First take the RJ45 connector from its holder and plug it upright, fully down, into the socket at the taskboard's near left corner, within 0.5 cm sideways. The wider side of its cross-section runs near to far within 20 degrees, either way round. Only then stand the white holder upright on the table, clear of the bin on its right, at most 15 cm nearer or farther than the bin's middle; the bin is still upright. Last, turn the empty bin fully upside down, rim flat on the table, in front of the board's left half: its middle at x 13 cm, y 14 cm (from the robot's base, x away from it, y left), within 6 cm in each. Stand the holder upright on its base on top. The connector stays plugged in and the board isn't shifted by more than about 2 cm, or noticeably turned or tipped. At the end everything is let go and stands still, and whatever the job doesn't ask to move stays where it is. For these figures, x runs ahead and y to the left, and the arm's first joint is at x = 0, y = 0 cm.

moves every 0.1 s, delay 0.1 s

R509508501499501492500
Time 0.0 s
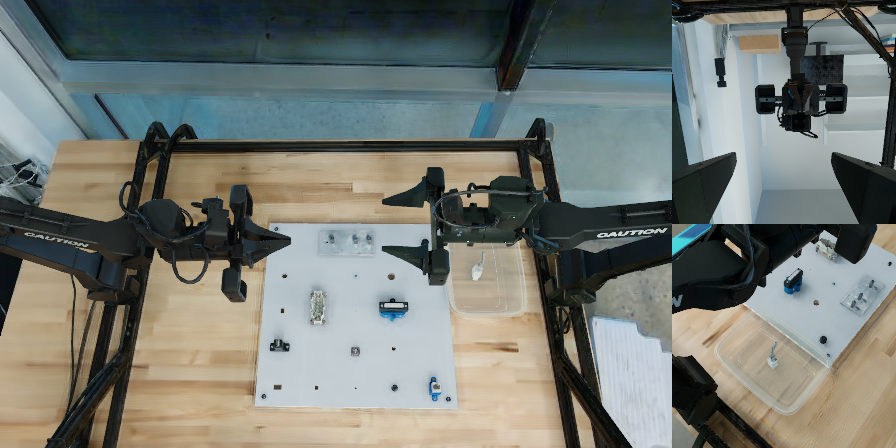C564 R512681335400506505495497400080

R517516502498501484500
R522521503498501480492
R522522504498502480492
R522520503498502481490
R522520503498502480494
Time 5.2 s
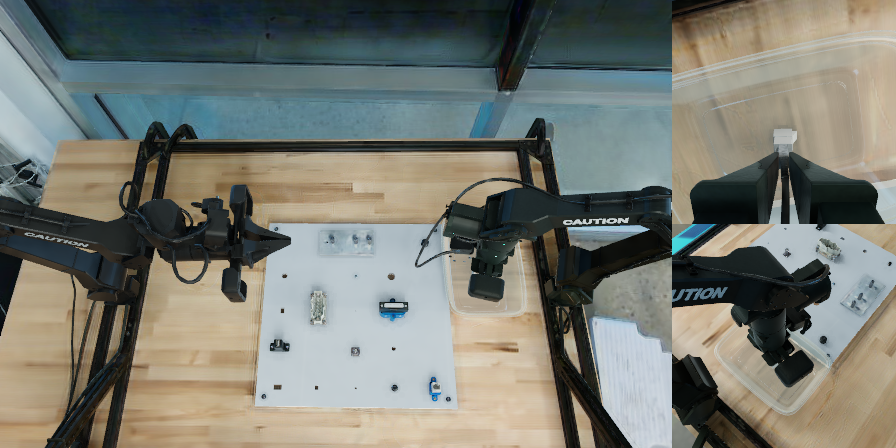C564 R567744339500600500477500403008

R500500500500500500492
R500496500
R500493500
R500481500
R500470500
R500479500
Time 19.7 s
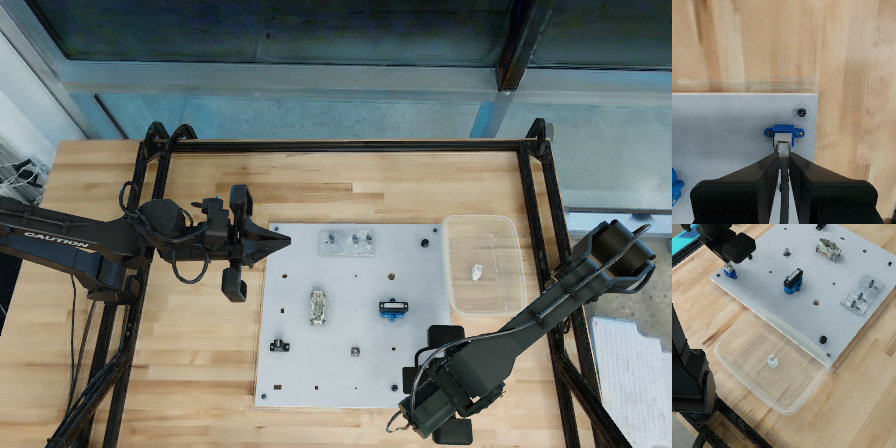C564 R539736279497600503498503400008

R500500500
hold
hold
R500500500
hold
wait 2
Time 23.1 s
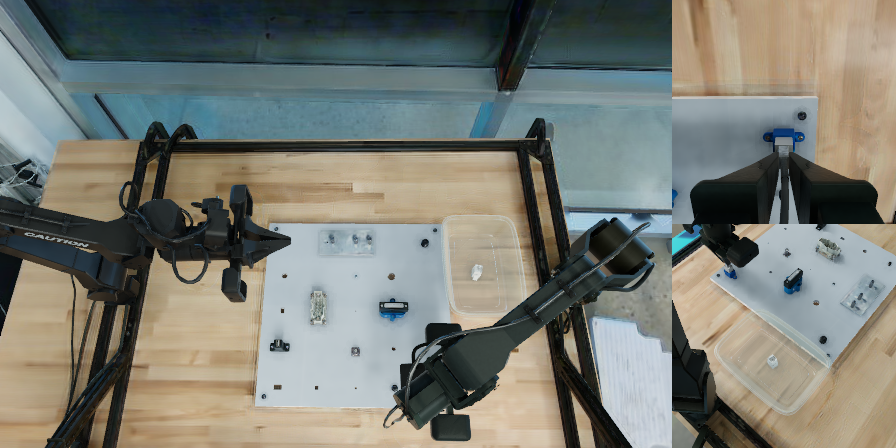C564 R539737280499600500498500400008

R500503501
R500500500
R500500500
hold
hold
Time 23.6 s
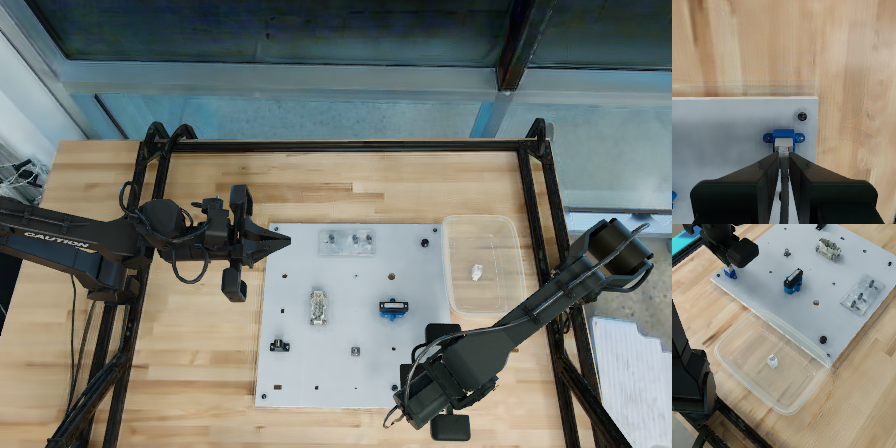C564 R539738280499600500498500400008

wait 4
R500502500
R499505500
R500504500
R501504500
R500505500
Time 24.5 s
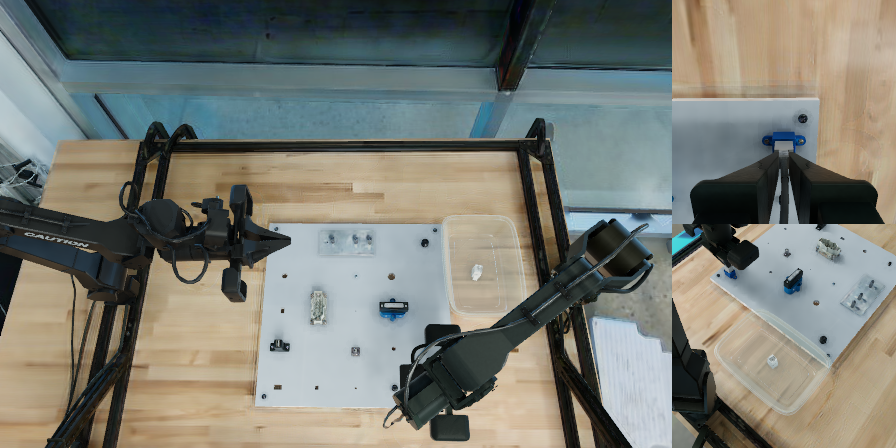C564 R539740280499600500498500400008

R500503500
R500500500
hold
hold
hold
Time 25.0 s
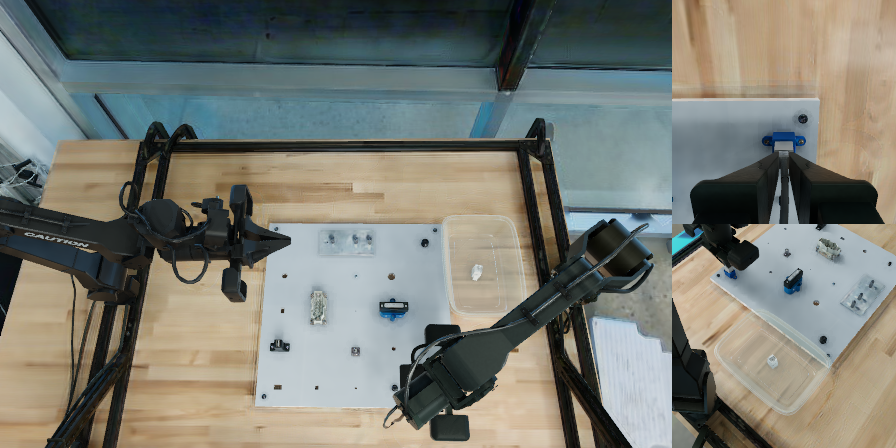C564 R539740280499600500498500400008

hold
R500501500500500500522
R500501500500500500522
R500501500500500500518
hold
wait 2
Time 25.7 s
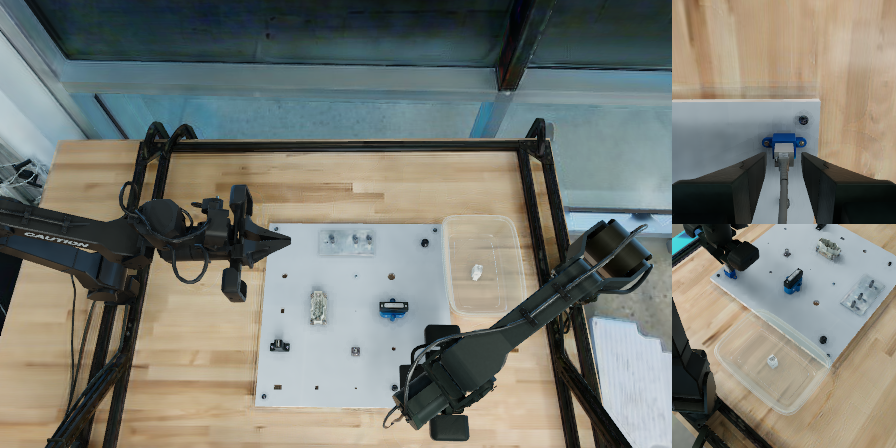C564 R539740280499600500498500400029

hold
R504482500
R508465501
R518461507
R527467514
R528484522500501499500
R524497527
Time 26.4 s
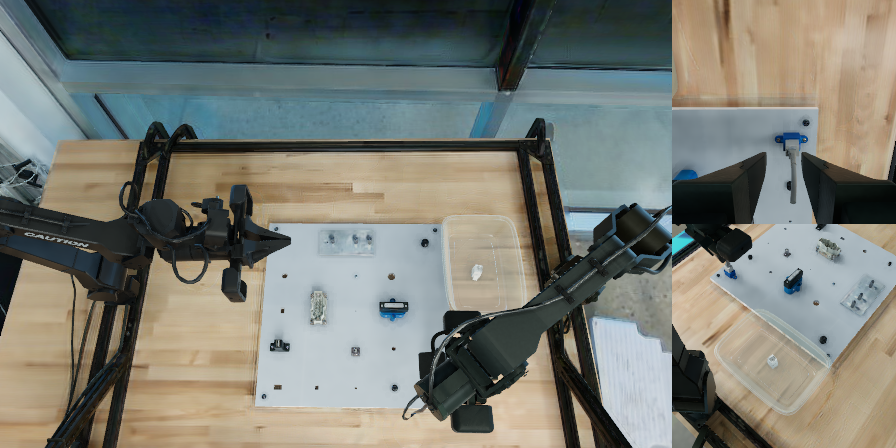C564 R547726283499600499498499400029

R521504528501502499500
R515504530501503500500
R509506534500504500500
R507507535500504500500
R507507534500503500500
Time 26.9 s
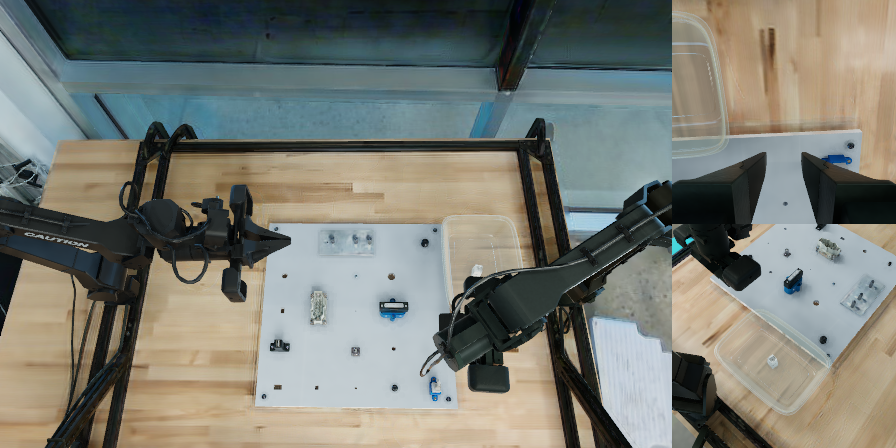C564 R555727299500600500493500400029

R506507534501503500500
R506507534501504500500
R506507534500504500505
R506508535500504500505
R506507534500503500500
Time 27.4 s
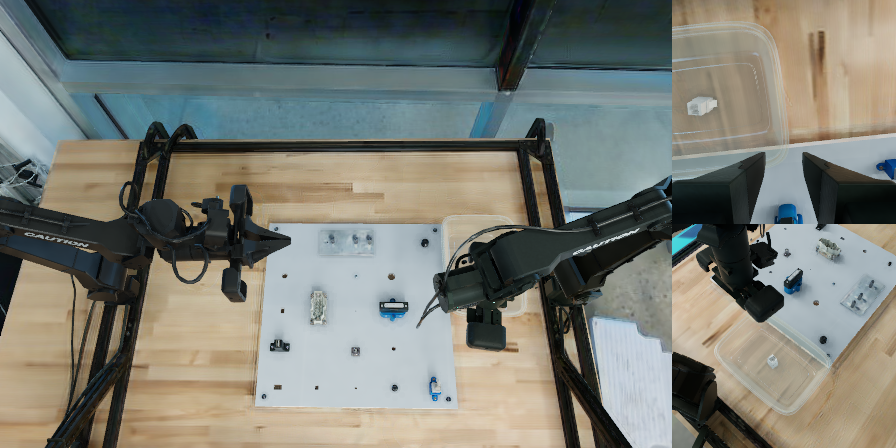C564 R559730316500600500486500401032

R506508534500503500500
R506509534500504500500
R506510531500504500500
R504506519
R503509512
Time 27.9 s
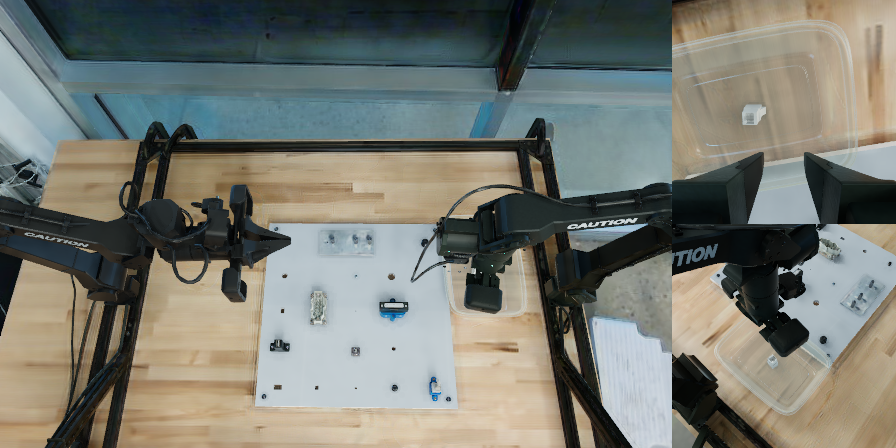C564 R562734332500600500480500402034

R502512510
R502513510
R502510508
R502509507
R501507506501501500500
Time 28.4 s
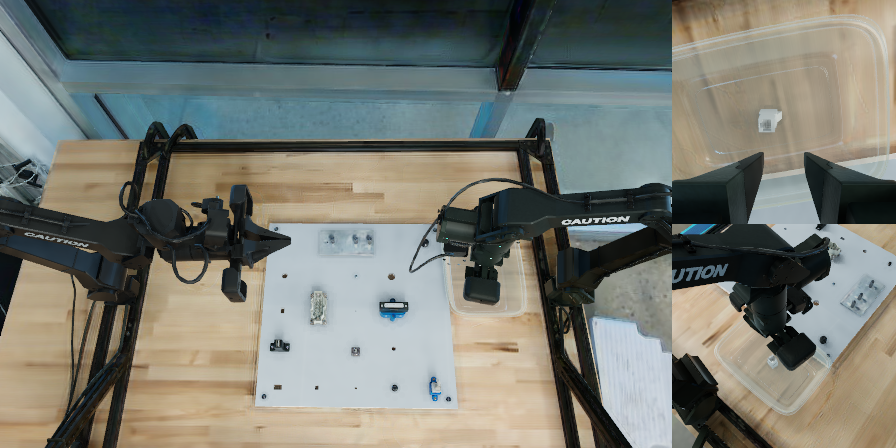C564 R563739337499600500480499402034

R501506504
R501505504
R501505504
R501505503
R501504503
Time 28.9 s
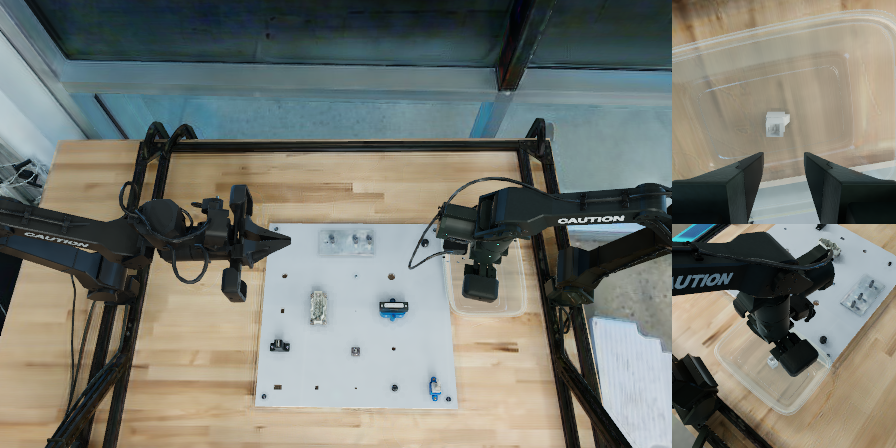C564 R563742339499600500479500402034

R501502502
hold
hold
hold
R508508501500500499500
R515515502
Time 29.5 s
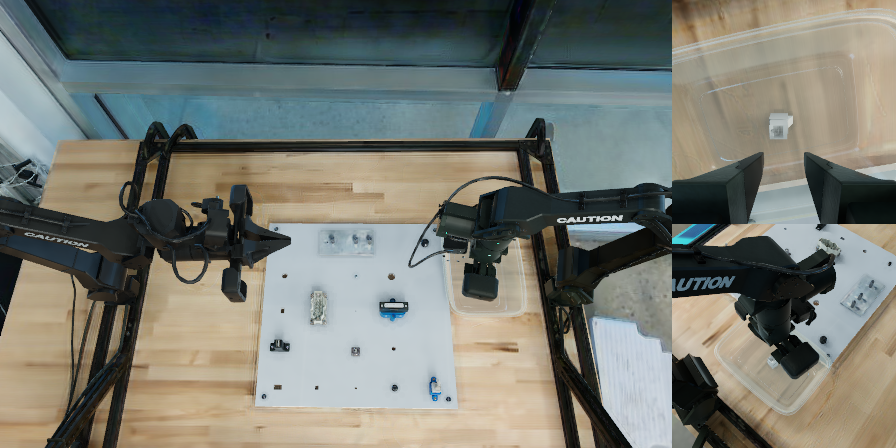C564 R564743339499600500479500402034

R512515502
R503511501
R500507500
R500505500
R500502500
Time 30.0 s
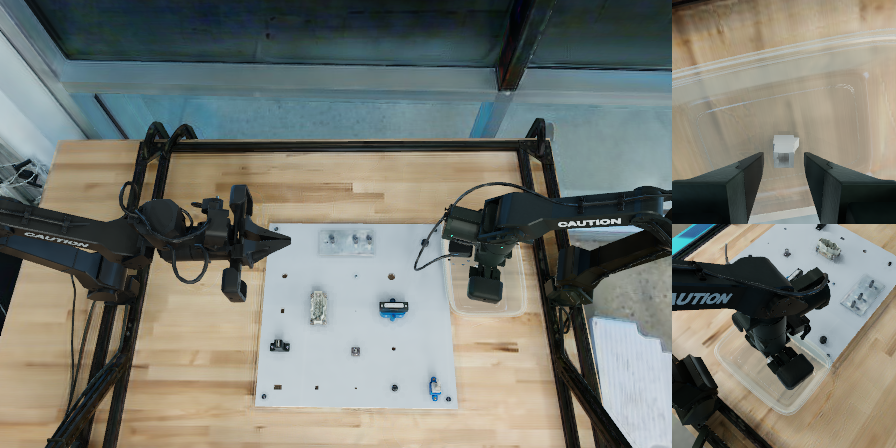C564 R567748340500600500479500402034

R500502500
R500501500500500499466
R500500500500500499466
R499499500500500500479
R500500500500500500484
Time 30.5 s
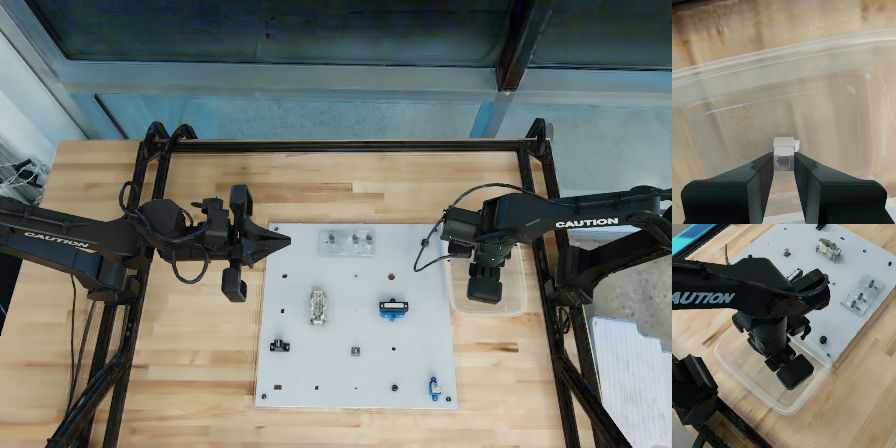C564 R567749340501600500479500402016

R500500500500500500484
R500500500500500500484
R500496500
R500493500
R500480500
R500470500
R499479500
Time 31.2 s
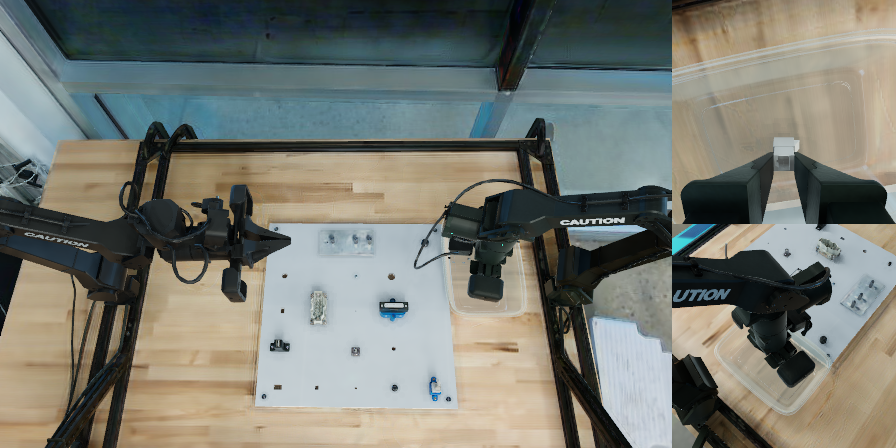C564 R567744340500600500479500402016

R501494500
hold
hold
hold
R499481506
R497462513
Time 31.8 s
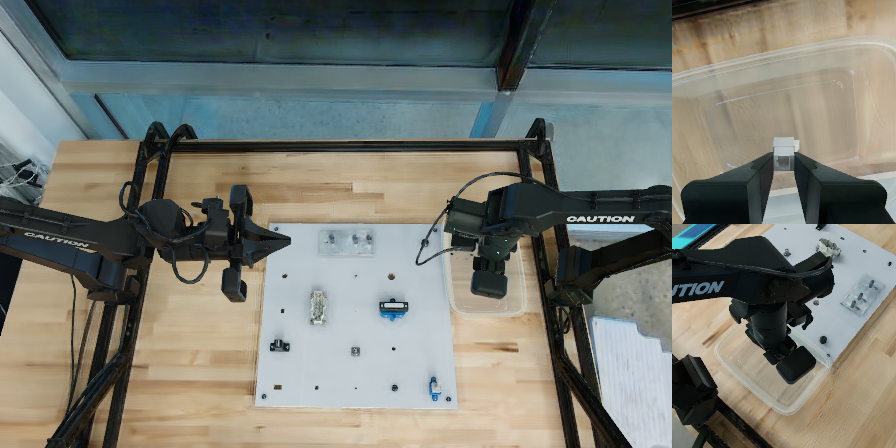C564 R567739340500600500479500402016

R493468524
R491485531
R490494532
R490496531
R489498534
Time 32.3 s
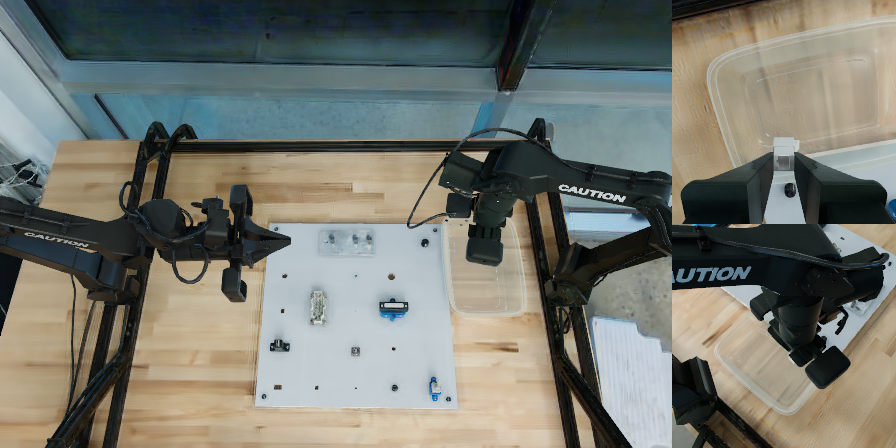C564 R564729353501600500479500402016

R489499534
R489499533
R489499534
R490499533
R490505532501500500490
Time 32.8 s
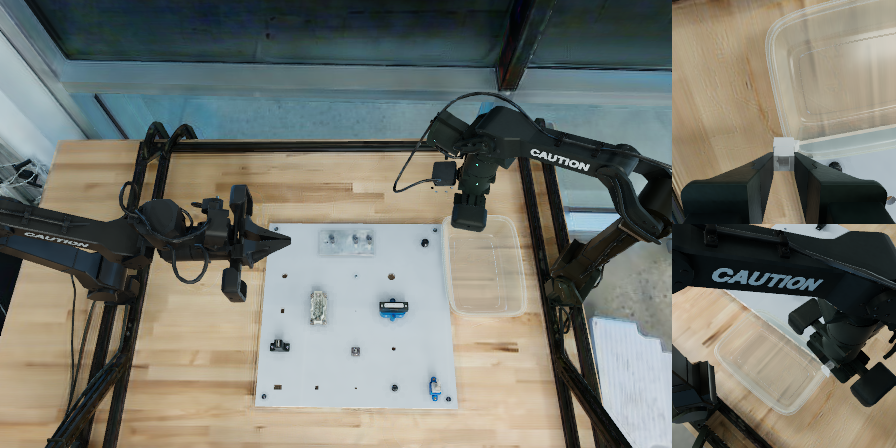C564 R559729370501600499479499402016

R490512532
R492511524
R496519513
R497529506
R499535504
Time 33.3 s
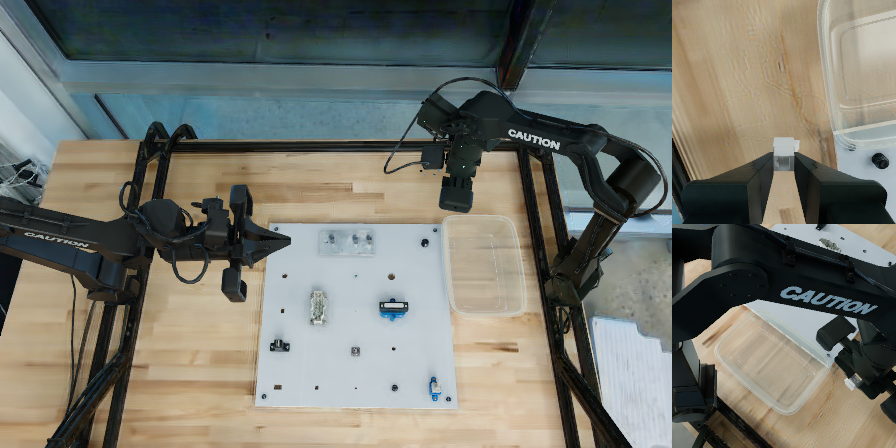C564 R555736381501600499479499402016

R500534502
R500524500
R500515500
R499507501
R500504501
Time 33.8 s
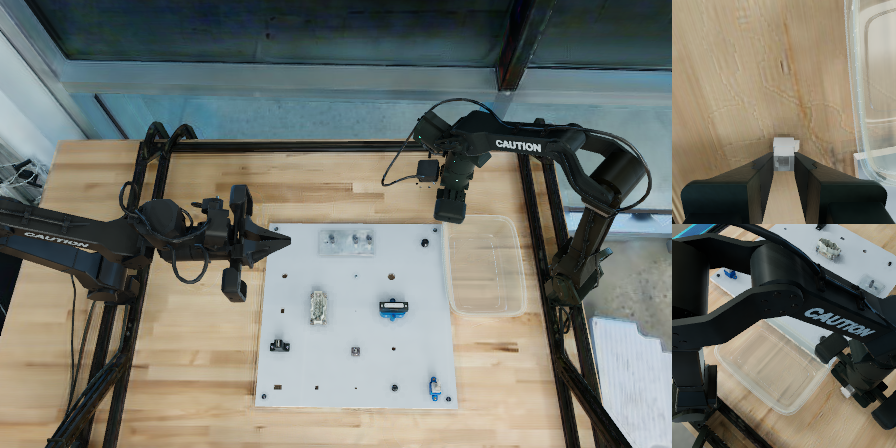C564 R555749381501600499479499402016

R500502501
R500502500
R500501500500500500520
R500500500500500500520
R500500501500500500517
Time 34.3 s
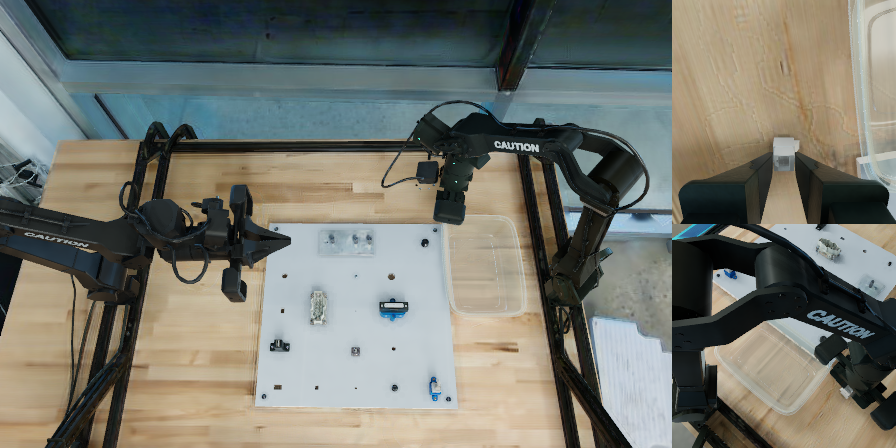C564 R555750381501600499479499402025

hold
hold
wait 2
R501489499
R501477499
R500466500
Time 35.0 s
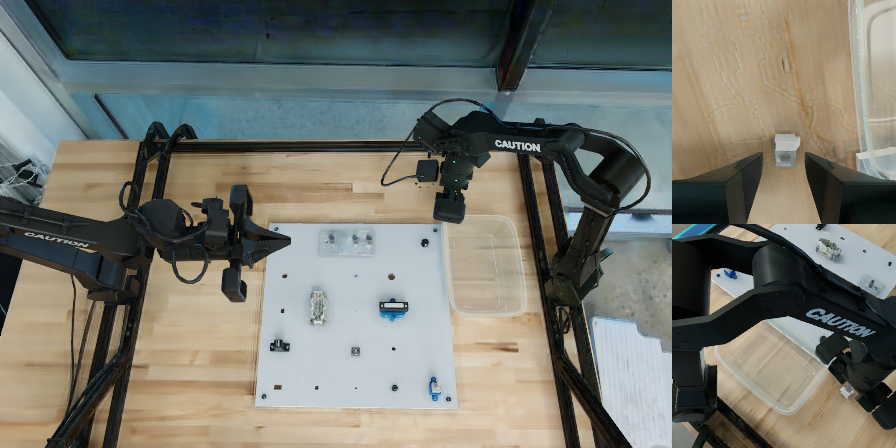C564 R555747382500600499479500402035

R500462500
R499476500
R500492500
hold
hold
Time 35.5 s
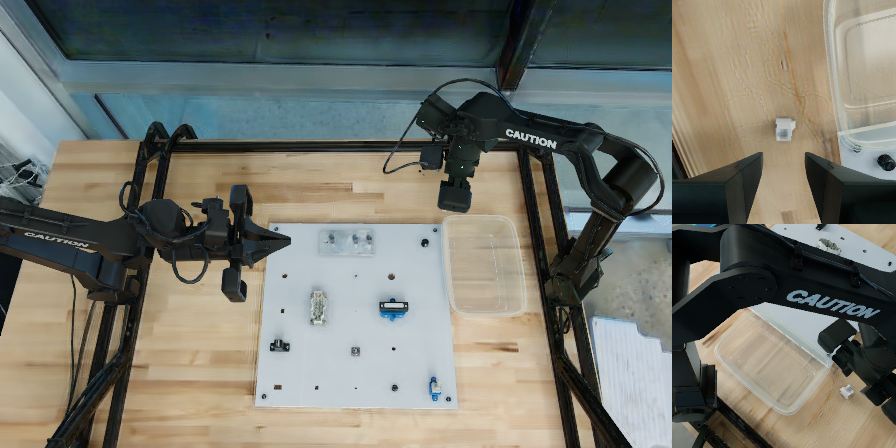C564 R555736381501600499479499402035

hold
R503494487501499500500
R506489473502499500500
R507487468503499499500
R508493467504498500500
R508498466506497501500
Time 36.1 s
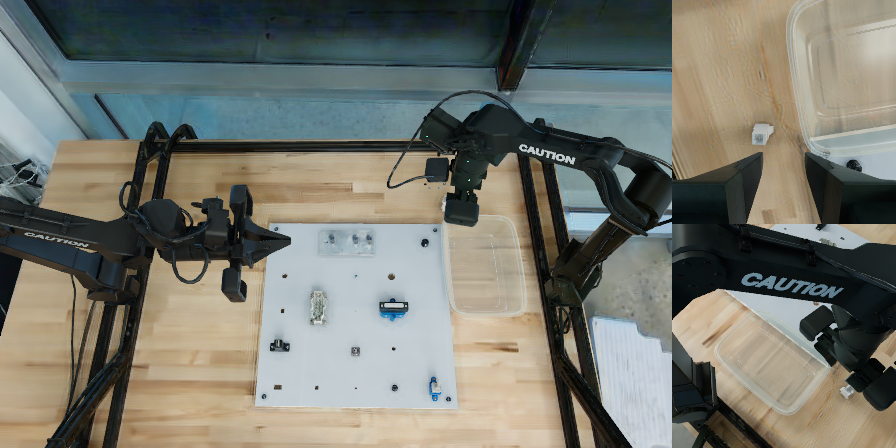C564 R557732372501600502481503402035

R508501465507497501500
R507501465508497500500
R507501465508497500500
R508501465507497501500
R507500466507497501500
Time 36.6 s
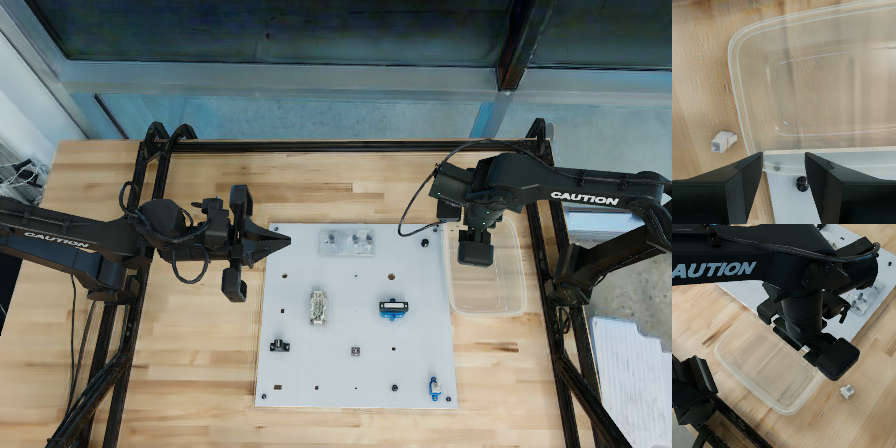C564 R560732354500599515487515402035

R508500465507497501500
R507500465507497501500
R508501465507497501500
R508501465508497501500
R508501466507497501500
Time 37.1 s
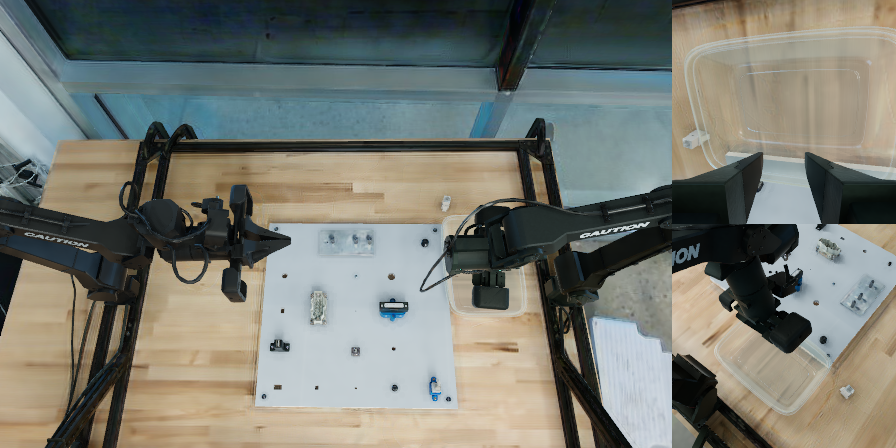C564 R564732337497596528492528404035

R507501466507498500495
R507501466507498500495
R506500470507497501500
R505500479504498501500
R503504485503499500500
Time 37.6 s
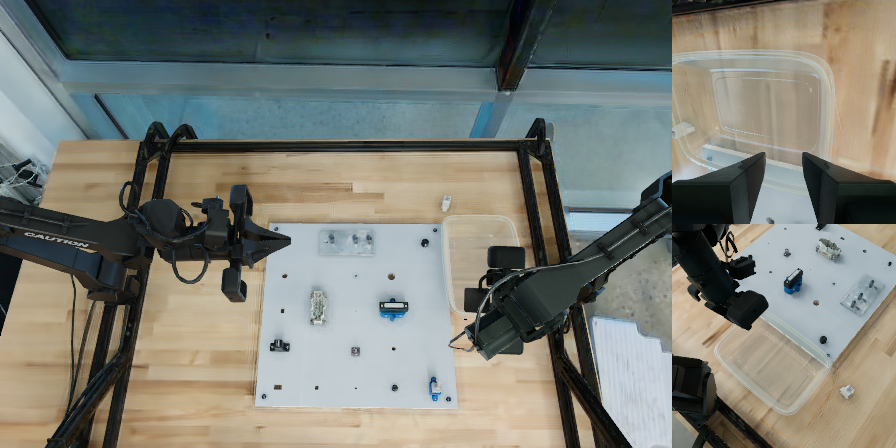C564 R567732321495592540496539408031

R502507486503499500500
R501508487
R501506490502499501500
R501505493
R501504494
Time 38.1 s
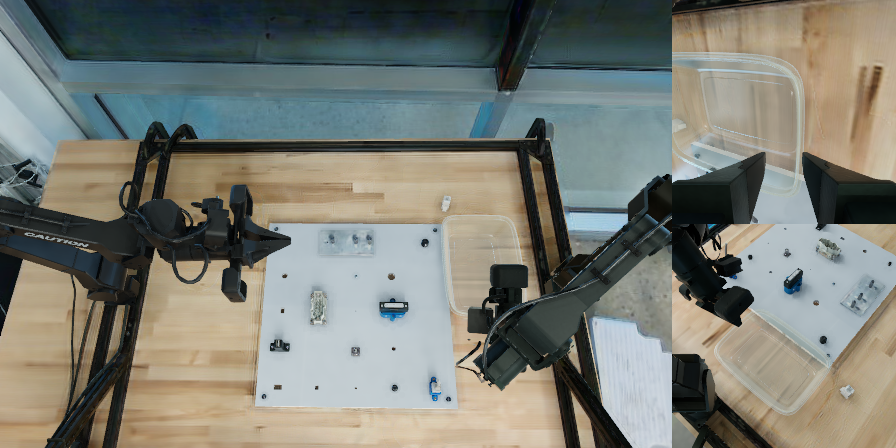C564 R568735315493590543498543410031

R501503495
R501503495501500500500
R500503494
R501504495501499500500
R501502497
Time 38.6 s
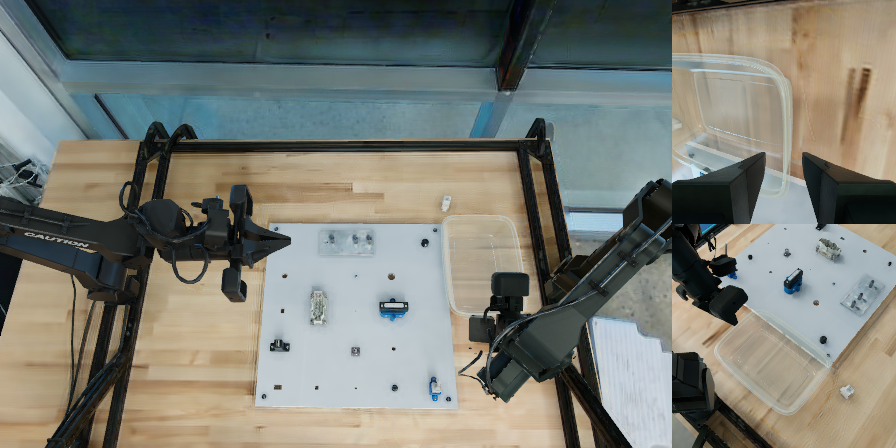C564 R568737312493589545498545411031

hold
hold
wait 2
R499508504
R497516508
R498516508
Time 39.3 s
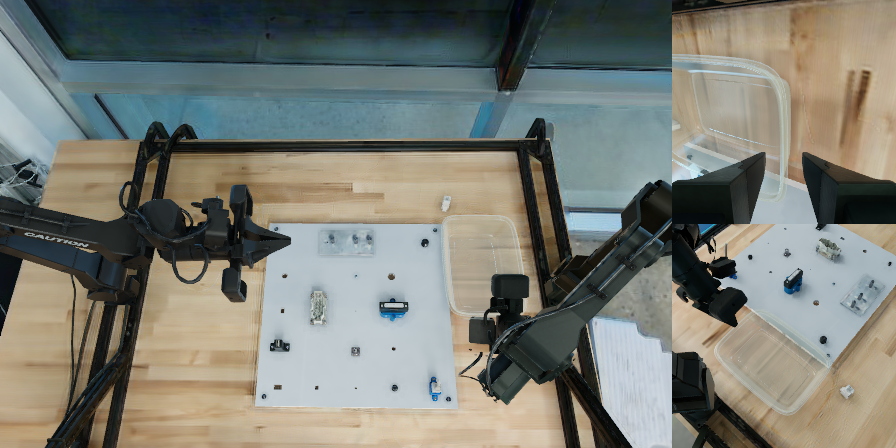C564 R568739313493589545498545411031

R499511505
R500507503
R500505503
R500503502
hold
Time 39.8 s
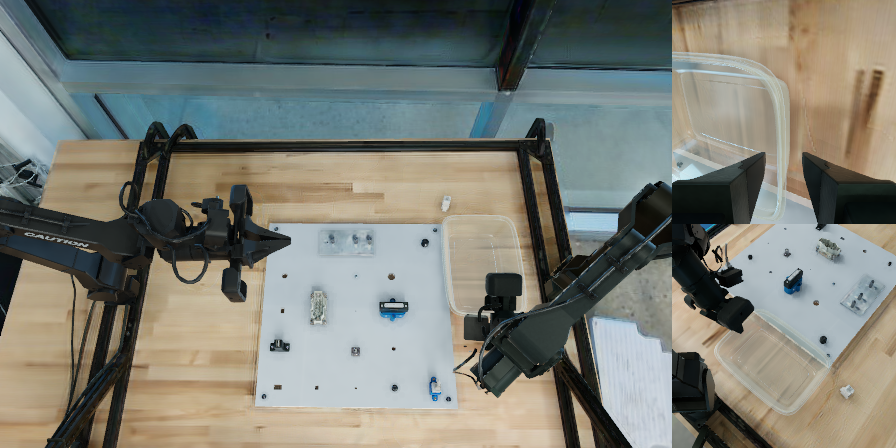C564 R567744315492589545498545411031

R501500500501500500469
R500500500501500500469
R500500500500500499482
R500500500499500500494
R500501500500500500494
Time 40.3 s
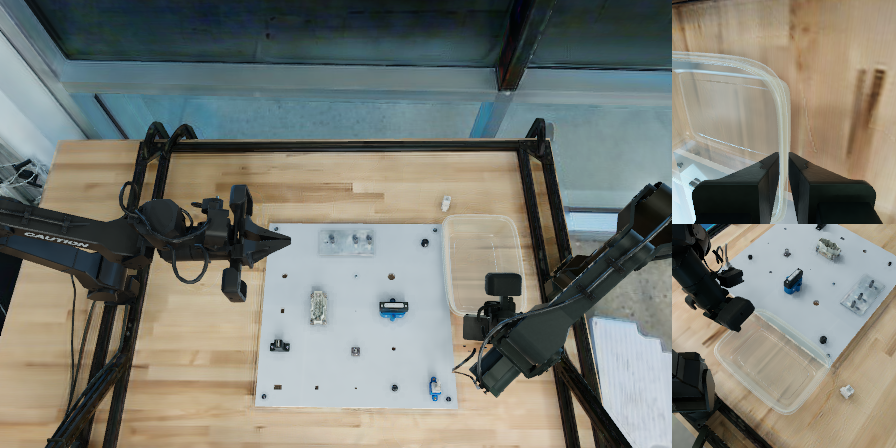C564 R567744315493589545498545411007

R500500500500500500494
R501494498498500500494
R503488496495500500494
R505476490489500500494
R506466484484500500494
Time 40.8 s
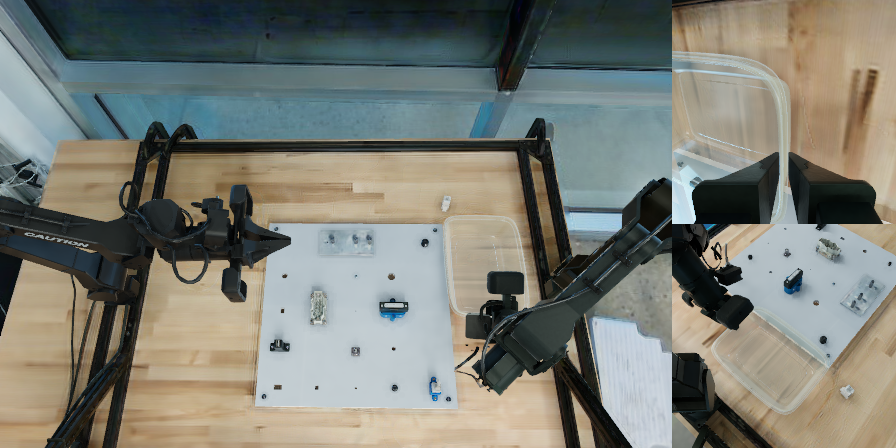C564 R568740313492591541498540409007

R504477489489500500494
R503493497496500500494
hold
hold
hold
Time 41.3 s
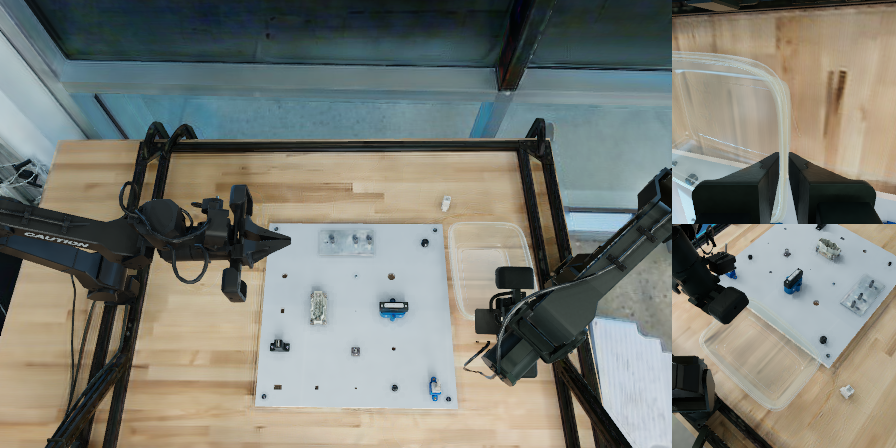C564 R569733310493595529498529404007

hold
R503488492492500500494
R506475484484499500494
R508470479480499500494
R508471479481499500494
R507473479481500500494
R508474478480500500494
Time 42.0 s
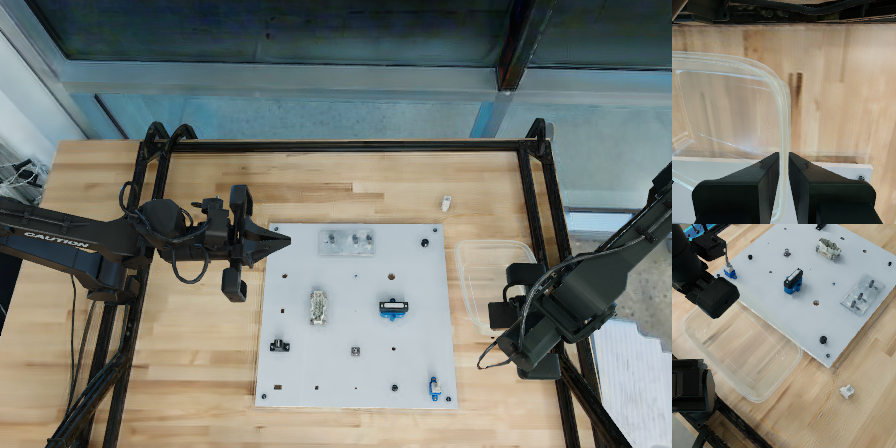C564 R572722302492600503498503400007

R505476479480500500494
R502478479480500500494
R500480480481499500494
R500481480481499500494
R501483481480500500494
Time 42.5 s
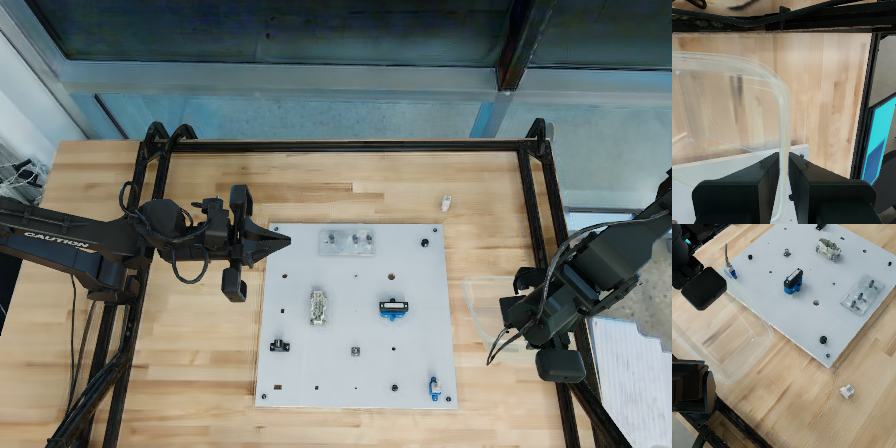C564 R574711292492595470498470405007

R500484481480500501494
R500486482480499500494
R500487484481500500494
R500488485481500500494
R500488486480499500494
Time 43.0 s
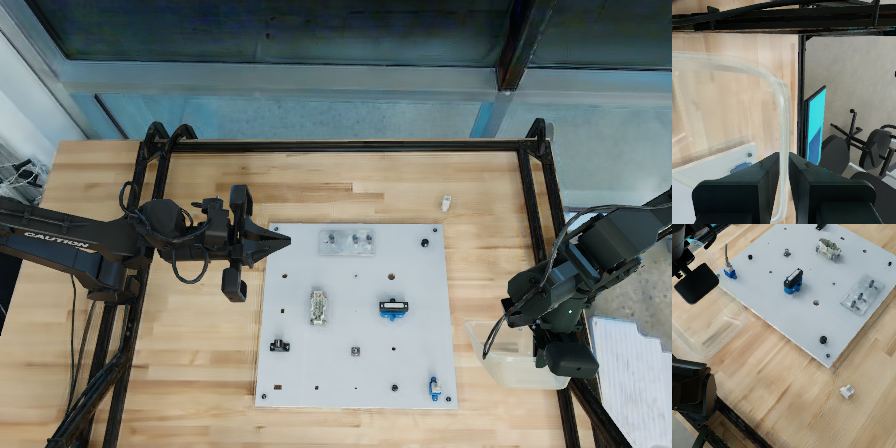C564 R574704283491580440498440420007

R500488488480500500494
R501488489480500500494
R501491491481500501494
R500494492481499500494
R500498493481499500494
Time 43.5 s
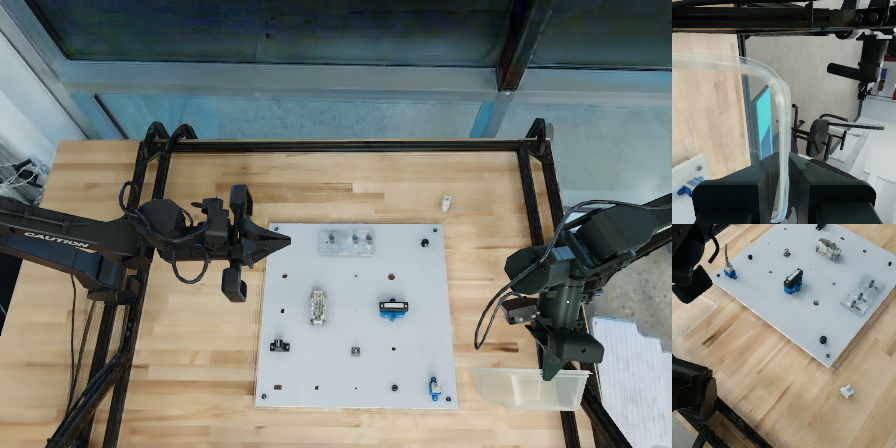C564 R573699277490555417498417445007

R500500494480500500494
R500504496480500500494
R500506498482500500494
R501505499488499500494
R500504499492499500494
